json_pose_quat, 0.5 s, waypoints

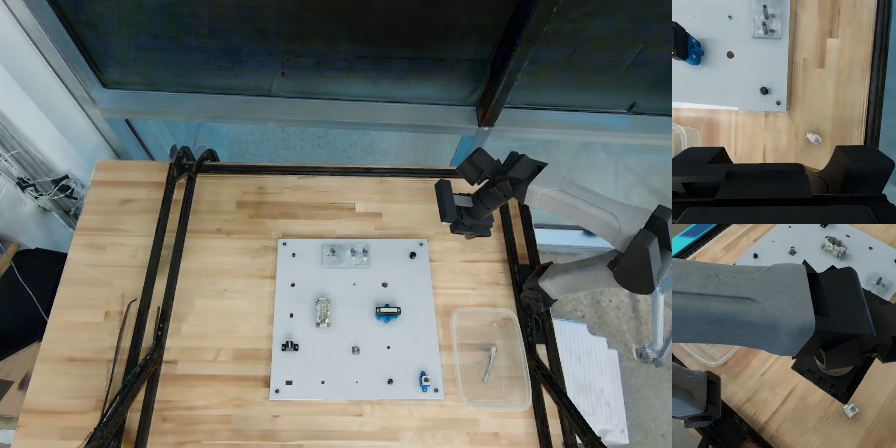R 166 -154 106, 29 1 -96, 7 -100 1, 49. Camera 499 298 1039, -1 -44 -90, -100 -1 2
{"arm": {"position": [0.166, -0.154, 0.106], "rotation": [0.001, -0.989, -0.035, -0.147], "gripper": 0.049}}

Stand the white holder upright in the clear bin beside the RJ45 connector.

{"arm": {"position": [0.178, -0.223, 0.086], "rotation": [-0.021, -0.978, 0.108, -0.178], "gripper": 0.048}}
